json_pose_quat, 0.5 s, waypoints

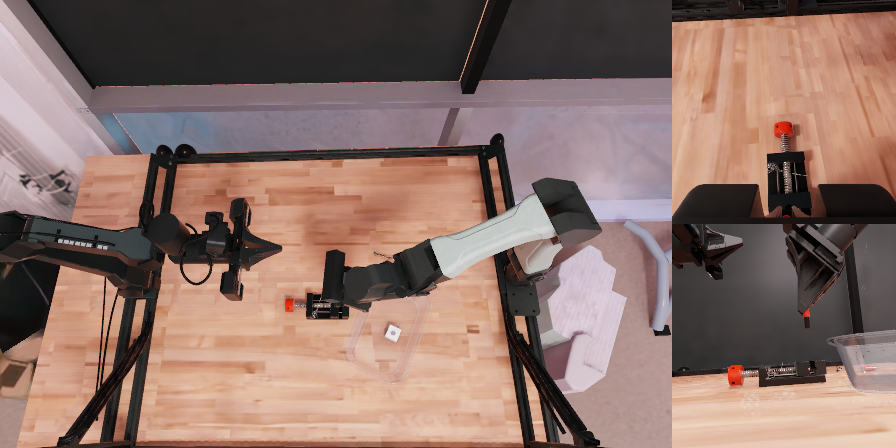R 426 79 122, 72 -9 -69, -10 -100 3, 8. Camera 427 323 1072, 1 -40 -92, -100 1 -1
{"arm": {"position": [0.426, 0.079, 0.122], "rotation": [0.031, 0.918, -0.039, 0.393], "gripper": 0.008}}

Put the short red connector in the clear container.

{"arm": {"position": [0.341, 0.083, 0.119], "rotation": [0.013, 0.961, 0.241, 0.134], "gripper": 0.000}}
